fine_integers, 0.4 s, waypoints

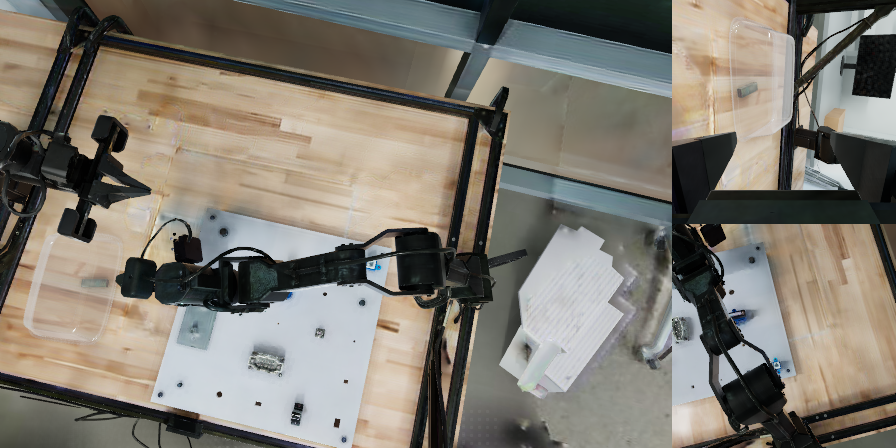R 560 136 154, 90 11 -43, 43 6 90, 79. Camera 214 147 991, 5 -21 -98, -98 -22 0
56041,13647,15365,14448,16406,10262,7873

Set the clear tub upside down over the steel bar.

done
